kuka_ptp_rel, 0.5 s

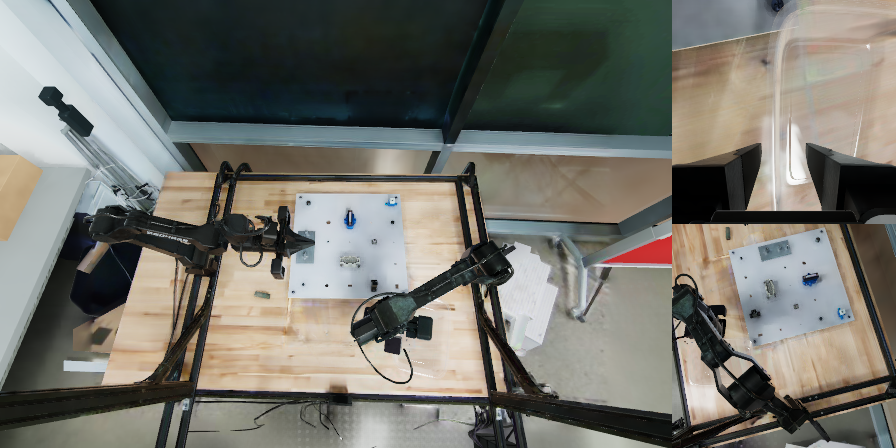R joints 28 119 91 -75 -10 -53, 287 183 60, -27 5 -96, -95 17 27, 36. Camera 456 298 1015, 3 -42 -91, -100 -3 -2

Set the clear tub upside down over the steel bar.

PTP_REL {A1 0.12, A2 0.02, A3 -2.26, A4 2.43, A5 -0.12, A6 -0.37}
GRIP(22.5)
